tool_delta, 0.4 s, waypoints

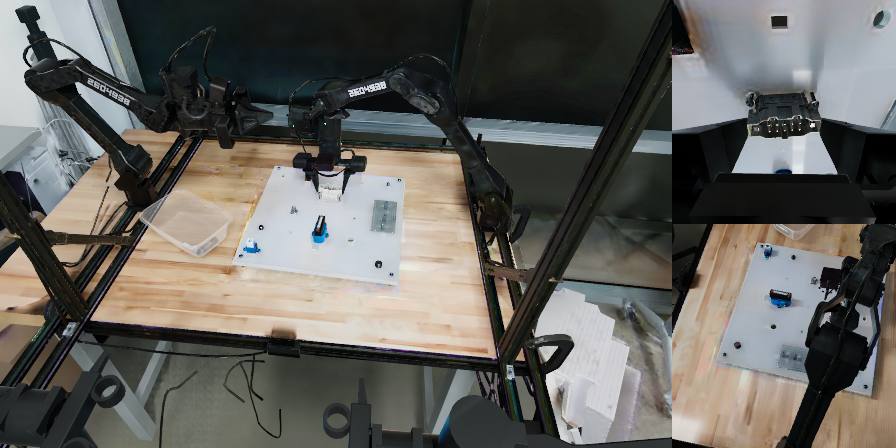R -13 697 889, 0 96 -26, 98 -5 -17, 64. Camera 760, 0 68 73, 100 0 0

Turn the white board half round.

R495472494498499487459
